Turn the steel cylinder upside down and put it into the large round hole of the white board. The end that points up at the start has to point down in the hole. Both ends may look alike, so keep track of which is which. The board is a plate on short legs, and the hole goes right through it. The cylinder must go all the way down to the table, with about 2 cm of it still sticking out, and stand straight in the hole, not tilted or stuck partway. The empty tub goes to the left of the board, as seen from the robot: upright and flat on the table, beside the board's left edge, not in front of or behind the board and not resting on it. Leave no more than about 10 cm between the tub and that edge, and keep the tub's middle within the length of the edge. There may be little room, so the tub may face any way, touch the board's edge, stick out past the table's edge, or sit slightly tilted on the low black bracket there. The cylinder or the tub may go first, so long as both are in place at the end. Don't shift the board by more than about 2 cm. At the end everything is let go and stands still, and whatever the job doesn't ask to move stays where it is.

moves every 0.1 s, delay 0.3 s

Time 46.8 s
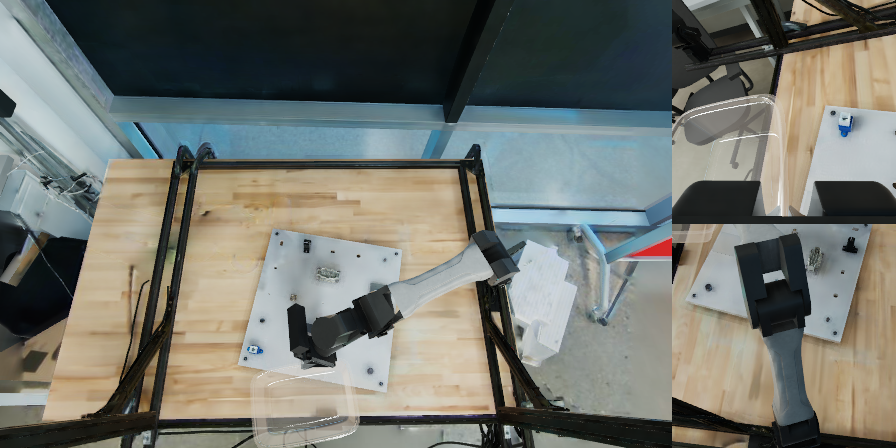C566 R482734260427560467487535593005

R471523497503517497495
R478534501503515496495
R479540505503515496495
R479535505503513497495
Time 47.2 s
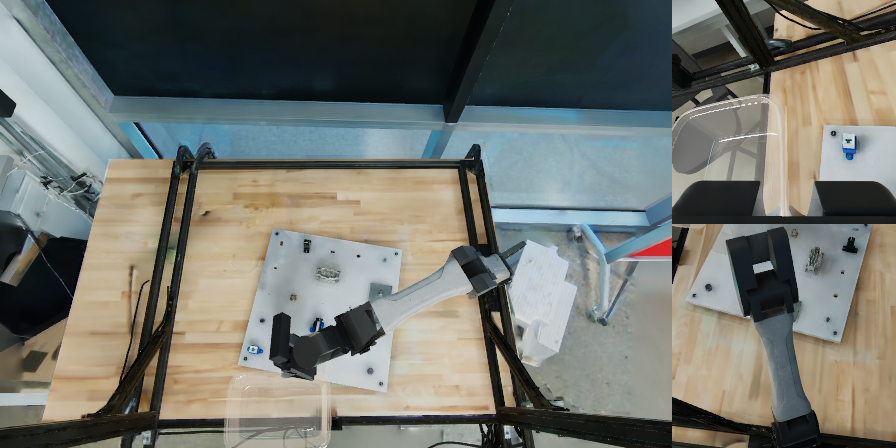C566 R472735257423559476498536593005

R483539507503511497495
R489538508503508497495
R491534508502507499495
R490532507502506500495
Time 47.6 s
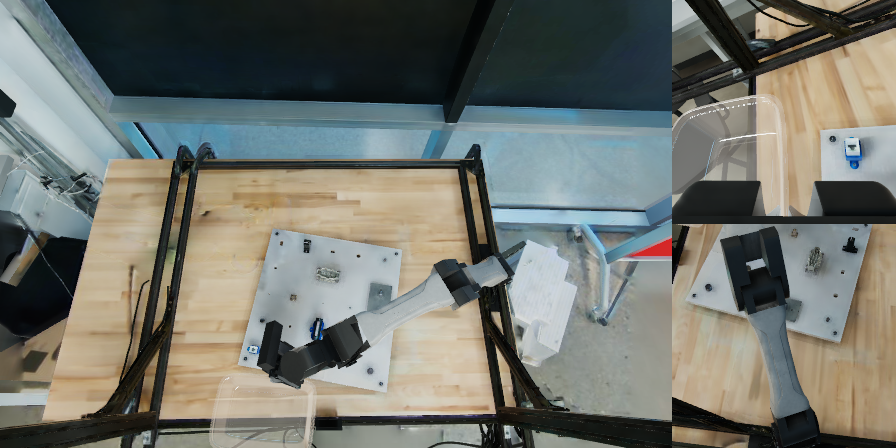C566 R465745255422560485509535593005

R491528507502505500495
R492527507502505499495
R493527507502505499495
R494528507502505499495
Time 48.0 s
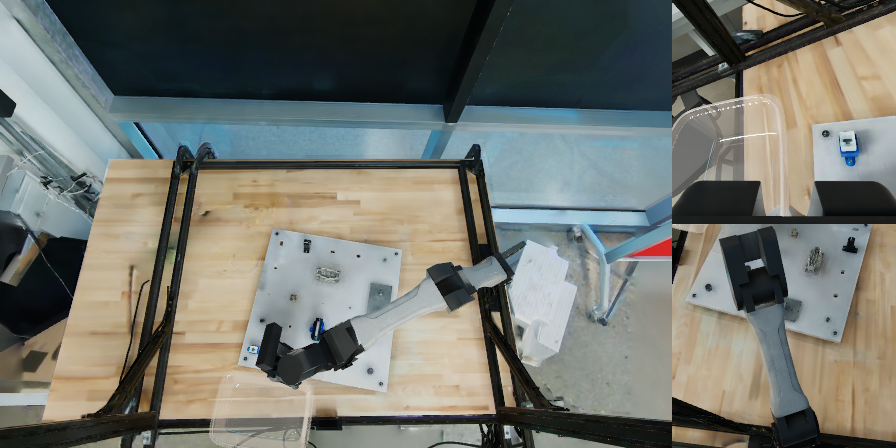C566 R464750255422561488512535593005

R495527508502504499495
R496528508503504498495
R496527508503504499495
R495526507502504499495
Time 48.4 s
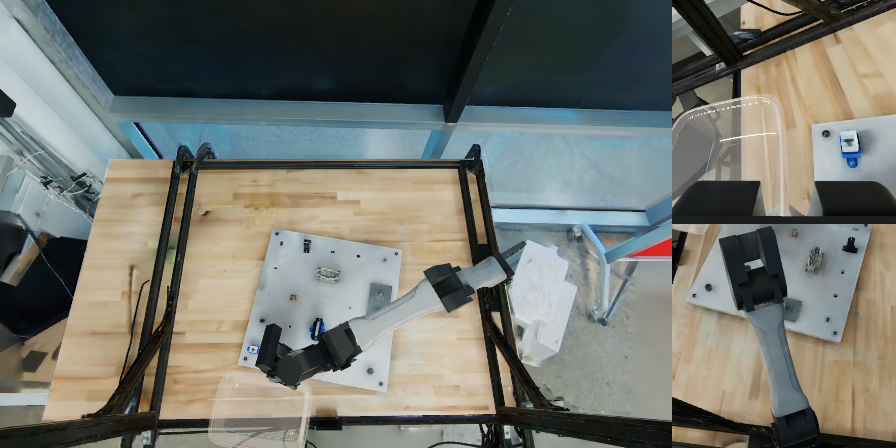C566 R463753255421561488513535593005

R495526507502504499495
R495523507502504499495
R495521507502504499495
R496520508503504499495
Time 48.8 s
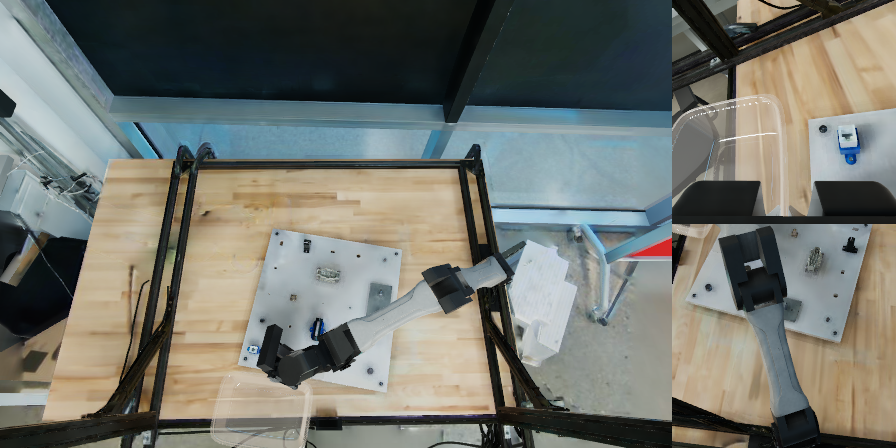C566 R464757255422561488513535593005

R496520508503504498495
R497520508503504498495
R497520508503504498495
R498516507502503498495
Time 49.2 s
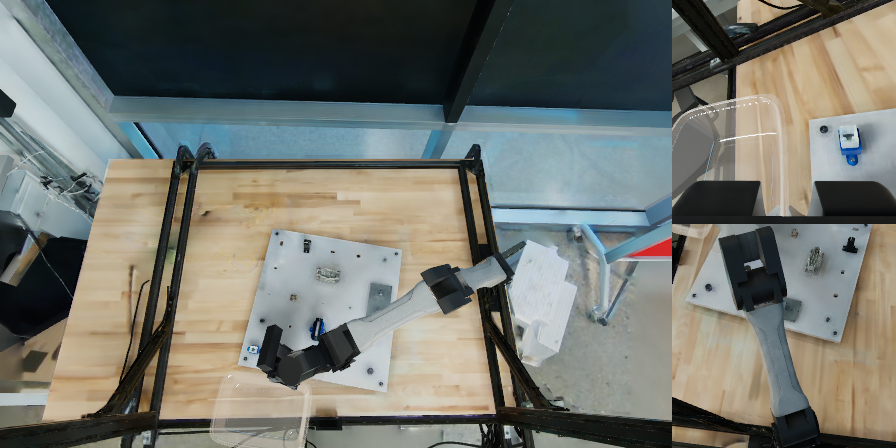C566 R463757255421560488513535593005

R498509505
R500507503
R501507502
R501507502
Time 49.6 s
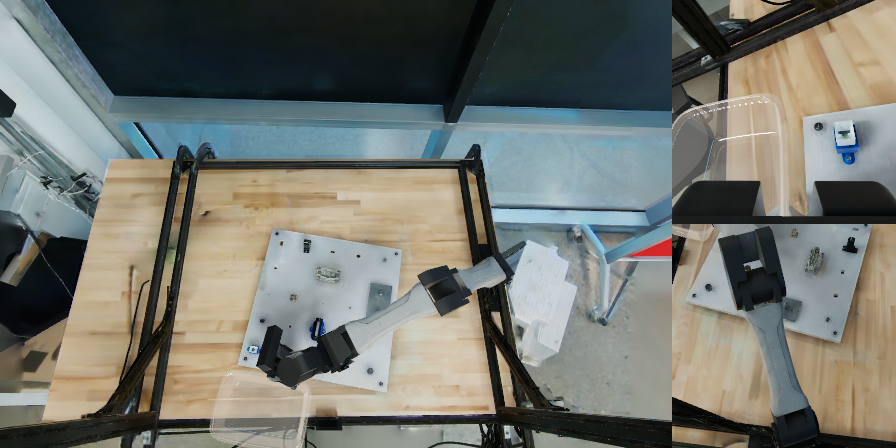C566 R463760256421561490515534593005

R502507502
R502506502
R503506502
R503506502
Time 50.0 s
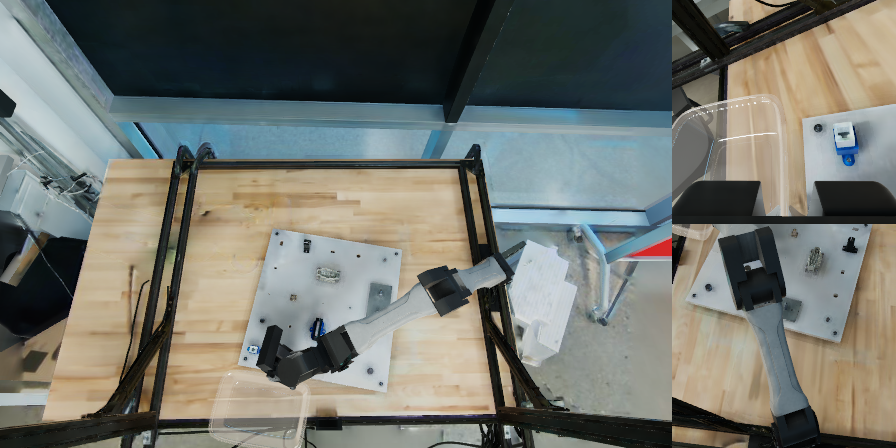C566 R462760256421561491516535592005

R504506502
R504506502
R504506502
R503503501502500498520
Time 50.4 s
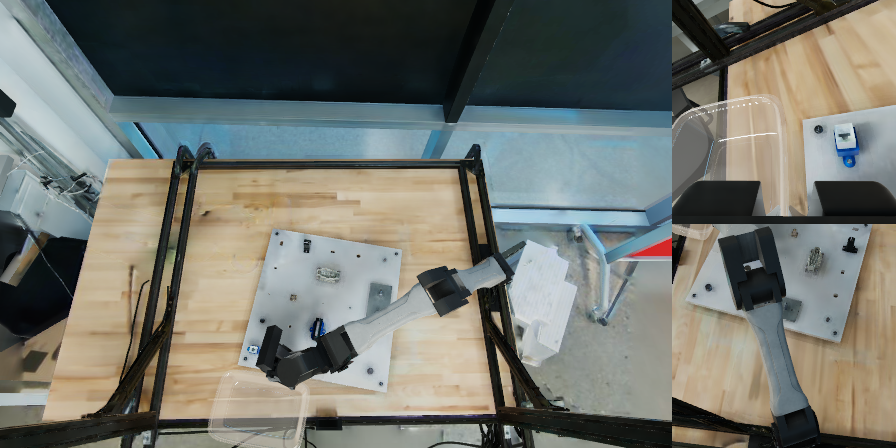C566 R462760256421560491516535592005

R502500501502500498520
R507489504501500498518
R509470507
R512457511
R517446514
R518436516
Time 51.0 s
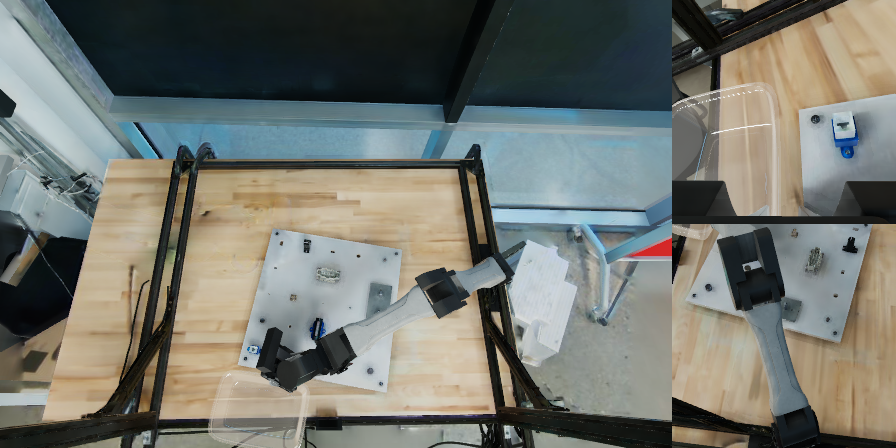C566 R463764256423563492517532593025

R517430518500501504500
R509438514499501506500
R502447508497500508500
R498457504497500508500
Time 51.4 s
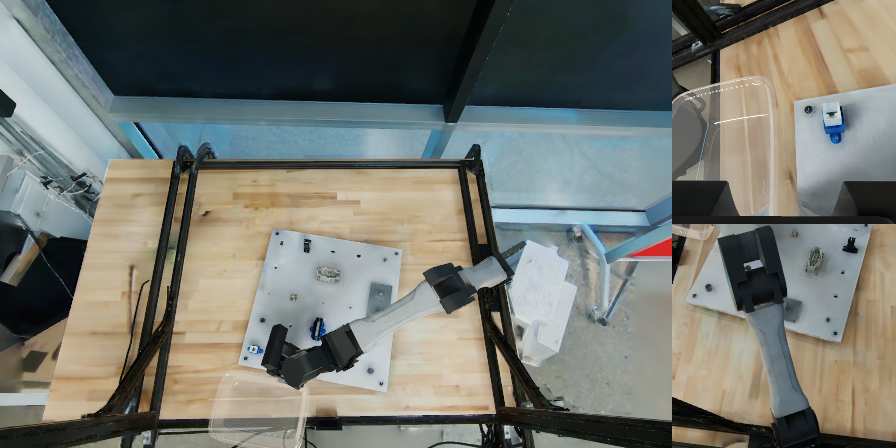C566 R468760257425566492517531593023

R497463503497500507500
R495462502497500508500
R494460501496500509500
R494461500496500509500
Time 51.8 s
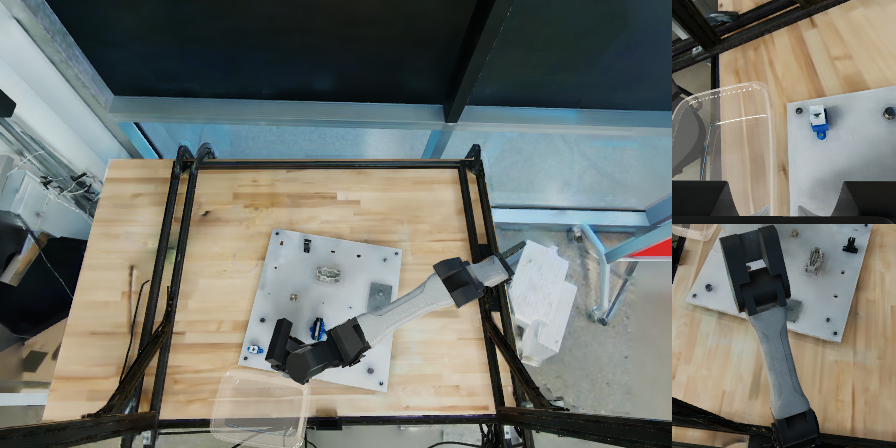C566 R471754260426567494519529594023

R493464499496500508500
R493474498496500507500
R495488497498499504500
R497499498
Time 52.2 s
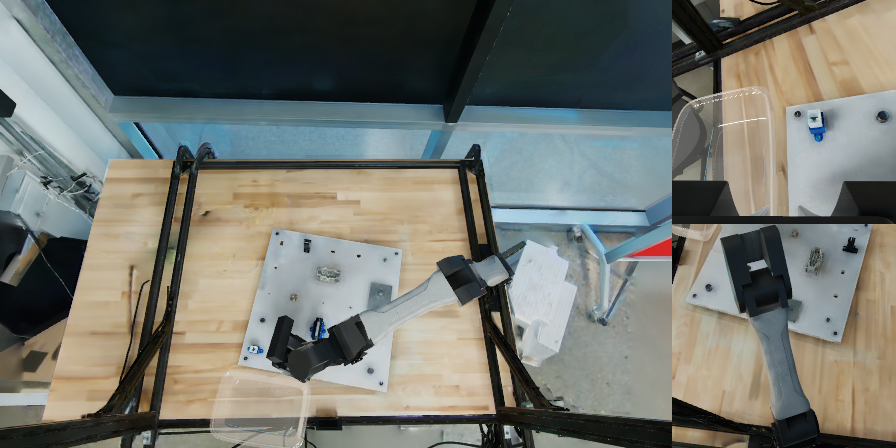C566 R472749261425566494518530594023

R500504499
R500505499
R500505499
R500504499
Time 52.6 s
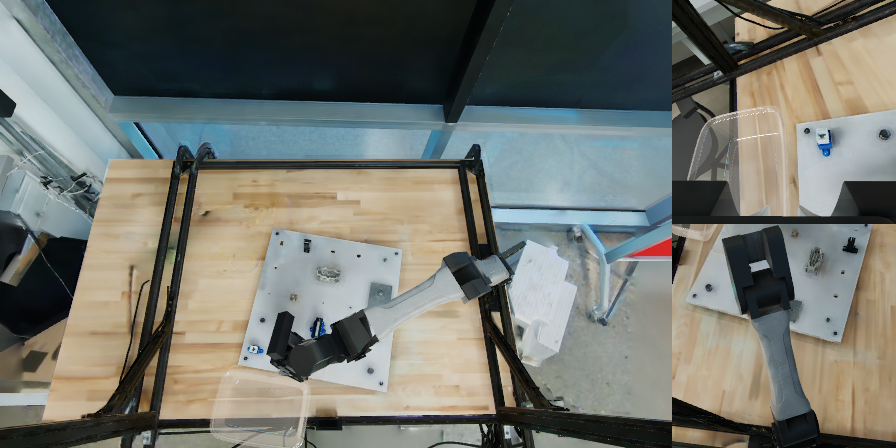C566 R470743261421561492516533593023

R500504498
R500504499
R500504499
R500504499
R500504499
R500504500
R500504500
R500504500
R500504500
R500504500
R500504500
R500502500
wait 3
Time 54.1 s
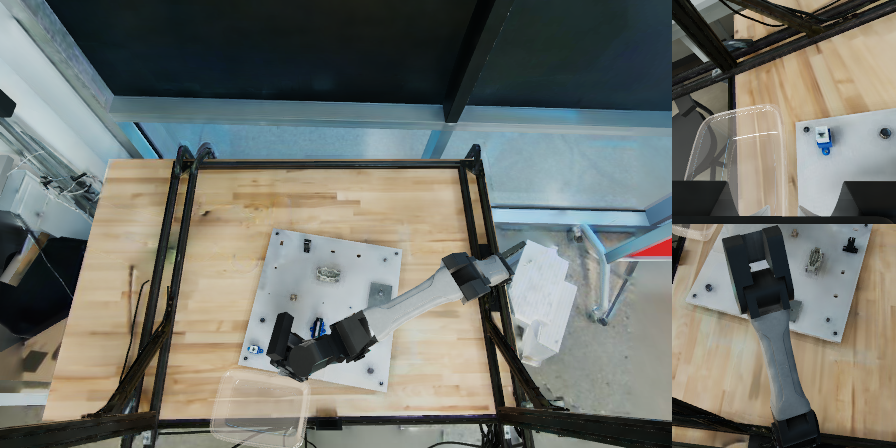C566 R470744261422562492516532593023

done
